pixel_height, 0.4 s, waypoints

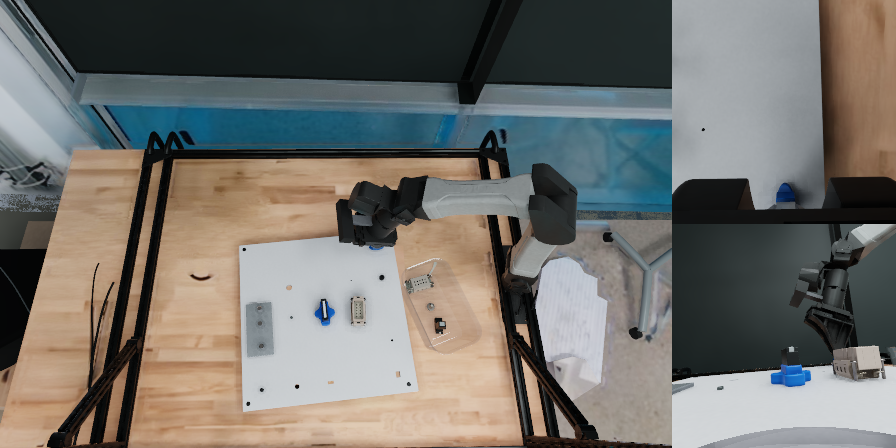R 114 999 395, -34 94 -3, -9 0 100, 14. Camera 1061, 1 91 41, 100 -1 0

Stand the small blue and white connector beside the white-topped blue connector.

R374250132501500504486
